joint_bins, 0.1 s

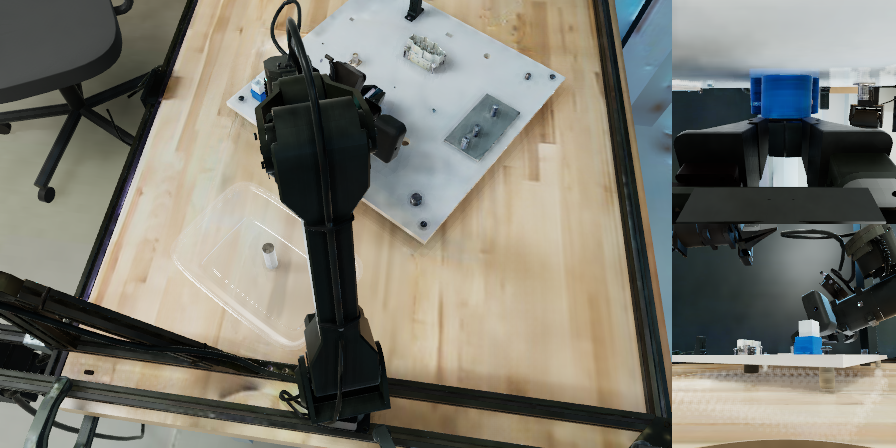R joints 19 113 41 45 47 21, 438 15 63, 81 -50 -31, 53 85 0, 18. Camera -122 -7 692, 47 7 -88, 14 -99 0

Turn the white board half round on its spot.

120 125 119 139 108 118 0
